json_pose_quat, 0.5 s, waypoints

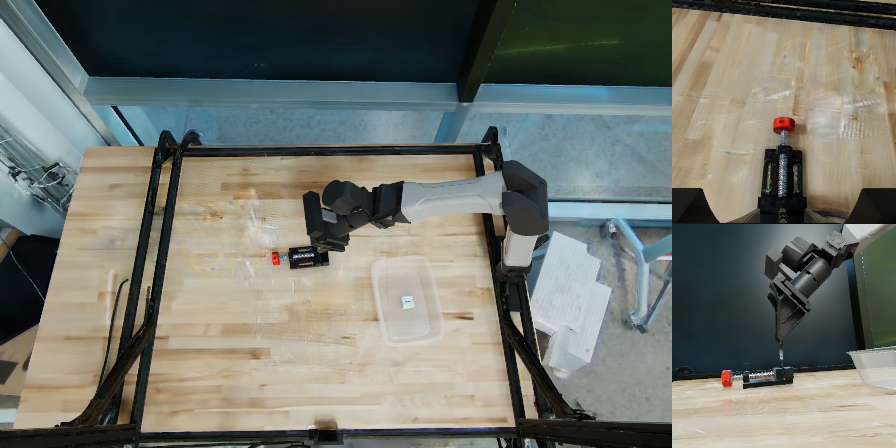R 473 -52 103, 71 9 -69, 13 -99 1, 38. Camera 445 322 1072, -1 -40 -92, -100 1 0
{"arm": {"position": [0.473, -0.052, 0.103], "rotation": [0.021, -0.918, -0.062, -0.391], "gripper": 0.038}}

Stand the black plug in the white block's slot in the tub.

{"arm": {"position": [0.475, -0.051, 0.094], "rotation": [0.023, -0.922, -0.066, -0.382]}}
